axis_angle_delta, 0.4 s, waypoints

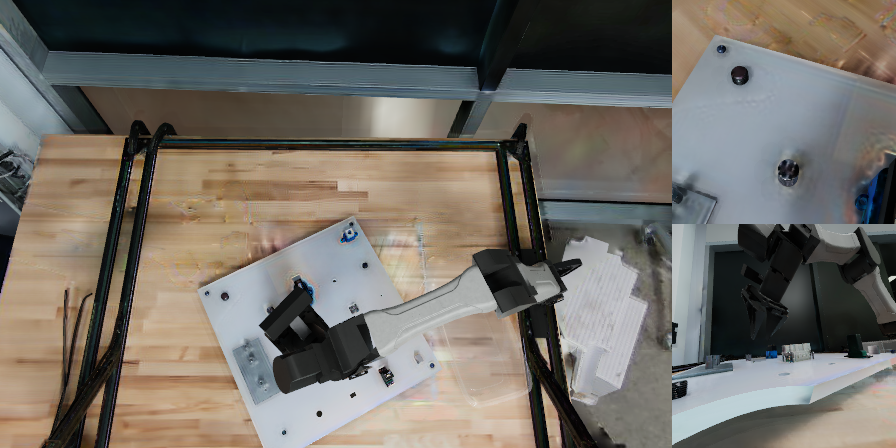R 514 108 97, 55 -50 -67, -67 -74 0, 42. Camera 452 269 1052, -2 -38 -93, -100 0 2

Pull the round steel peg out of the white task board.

position: 1.2 -1.0 0.9; rotation: -0.80 -0.57 -0.19 3.4; gripper: 4.2
